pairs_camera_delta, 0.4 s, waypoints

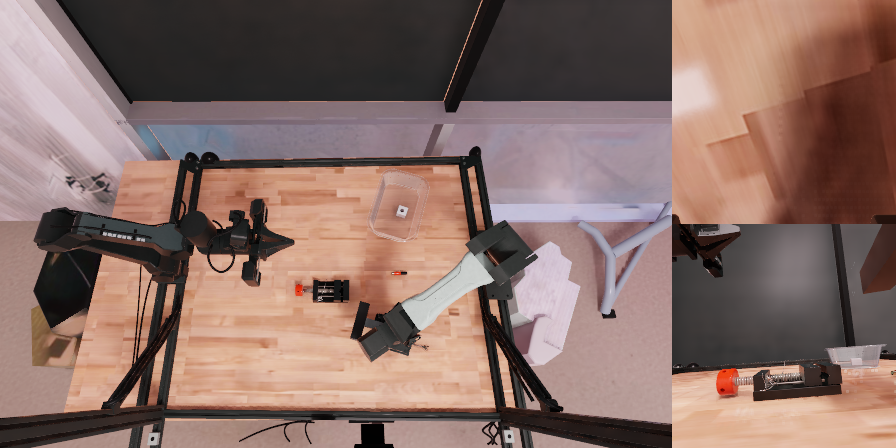R 182 312 1016, 0 40 92, 28 -88 38, 28. Camera 1068, 0 -39 -92

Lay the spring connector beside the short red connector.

position x=-2 y=-9 z=-17 rotation rx=+0.2 ry=-0.5 rz=+0.0 grip=-28
